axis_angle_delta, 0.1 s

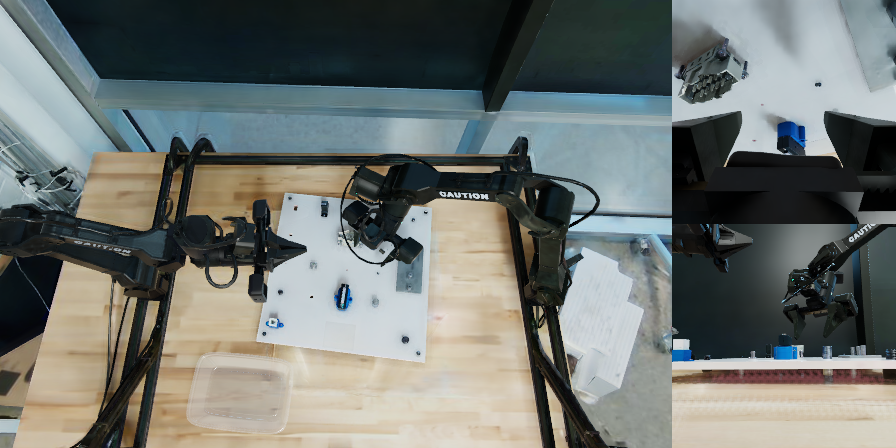R 398 -78 86, 31 37 -87, -78 62 -1, 73. Camera 467 283 1053, 1 -41 -91, -100 0 -1

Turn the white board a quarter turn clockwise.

position: 0.9 -2.1 0.0; rotation: -0.28 0.17 0.95 10.0; gripper: 7.8
